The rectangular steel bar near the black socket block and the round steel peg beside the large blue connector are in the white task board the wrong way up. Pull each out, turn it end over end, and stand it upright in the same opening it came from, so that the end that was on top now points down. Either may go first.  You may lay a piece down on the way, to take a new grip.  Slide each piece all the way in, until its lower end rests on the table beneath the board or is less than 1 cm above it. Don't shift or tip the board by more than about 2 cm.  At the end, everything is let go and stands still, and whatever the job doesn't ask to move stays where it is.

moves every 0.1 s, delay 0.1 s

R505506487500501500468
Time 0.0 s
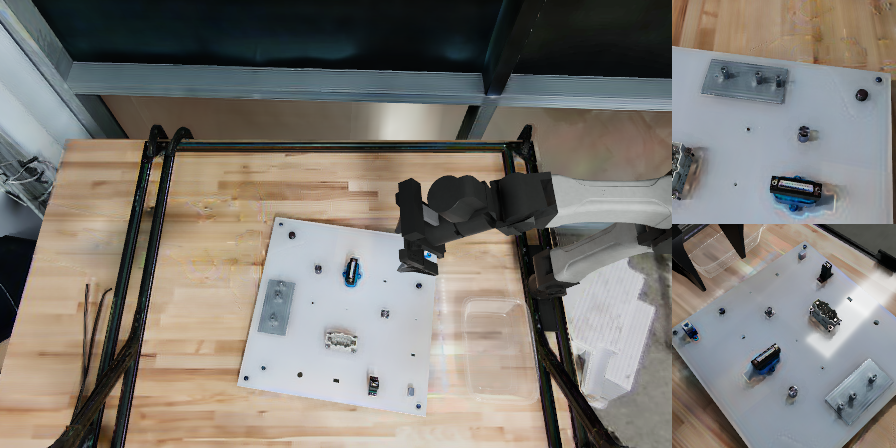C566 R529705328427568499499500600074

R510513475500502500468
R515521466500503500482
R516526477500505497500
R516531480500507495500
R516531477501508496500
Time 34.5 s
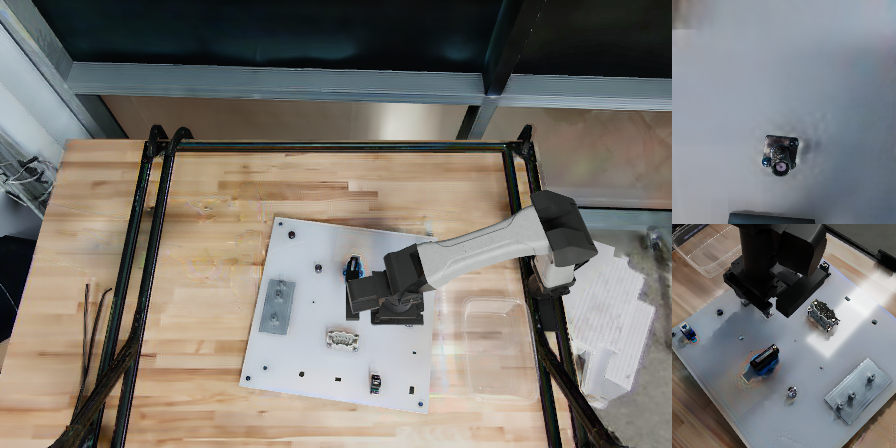C566 R541745311503600503510497599042

R498491493498582503500
R496488494498582505500
R492484494499582506500
R491483495499582506500
R490485496499582506500
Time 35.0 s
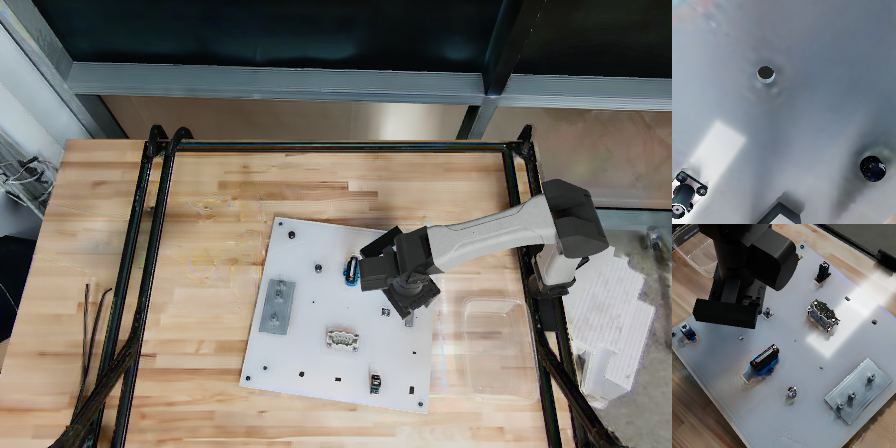C566 R543746310506600503588493548042

R490483498492561505500
R490479501484539505500
R491476501479521506500
R495475499476510506500
R497474496475505506500
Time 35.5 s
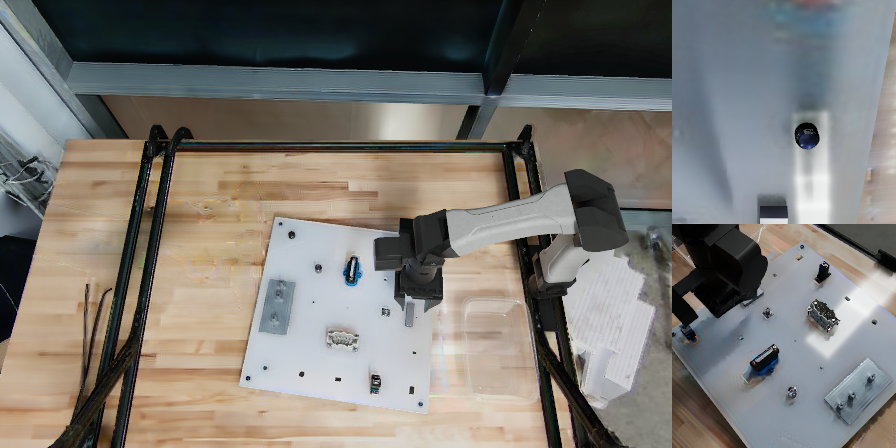C566 R541744311503599488599496488042

R498473495474502507500
R499476494481500507500
R499479493487499507500
R498481494493499507500
R498483496495499506500
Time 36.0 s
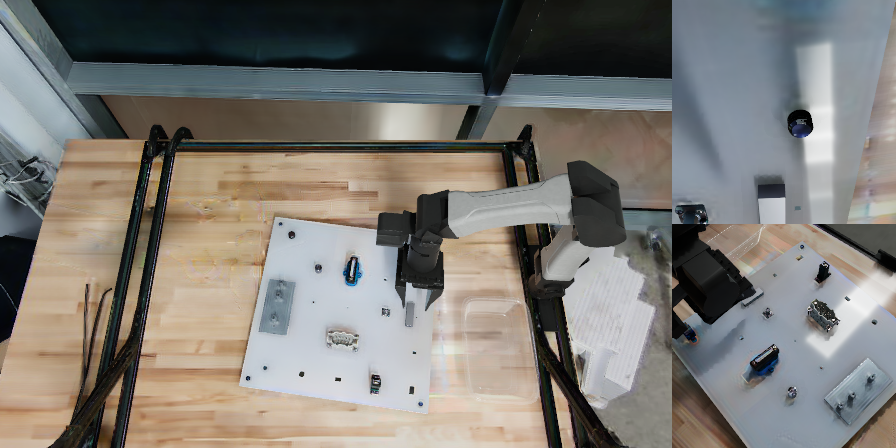C566 R542741310501595469599495487042

R497484498497500506500
R497485499497500506500
R498488500498501505500
R498493501
R499498500
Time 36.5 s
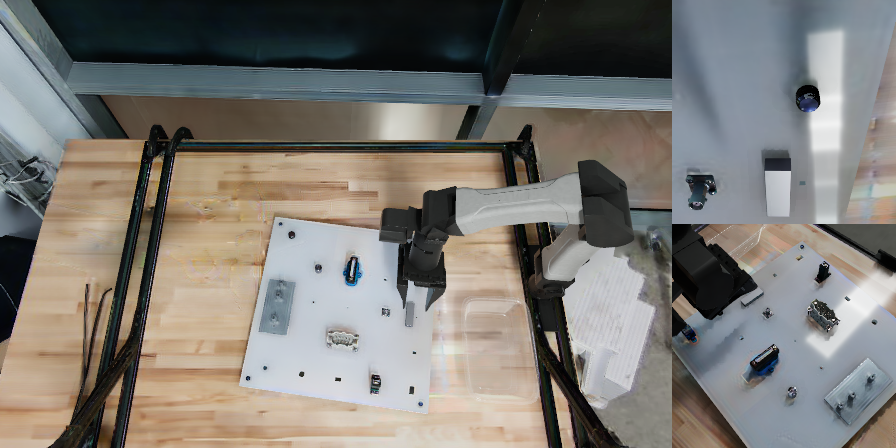C566 R541737309496594466599500488042

hold
hold
R500510502
R499519504
R501525505
R502526505500499497500
